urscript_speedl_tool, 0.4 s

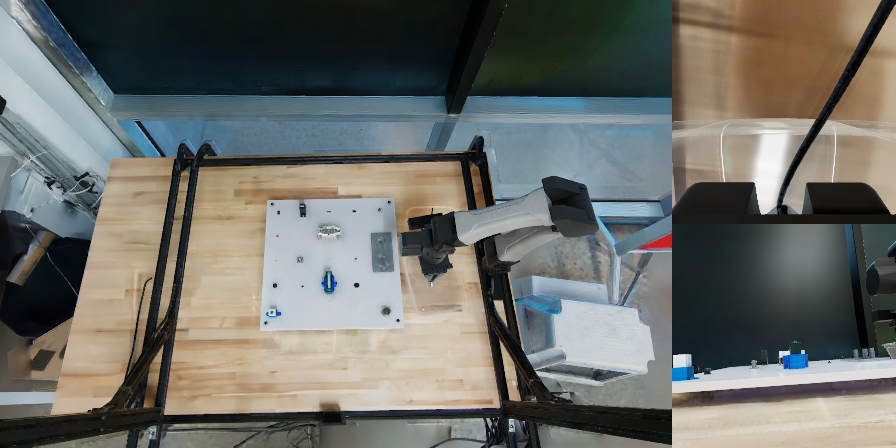R 255 1055 282, 3 100 2, 99 -4 17, 6. Camera 1078, -1 92 39, 100 1 0

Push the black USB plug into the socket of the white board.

speedl(in_tool([0.000, 0.013, -0.088, 0.03, 0.07, -0.11]), a=5)
rq_move(255)
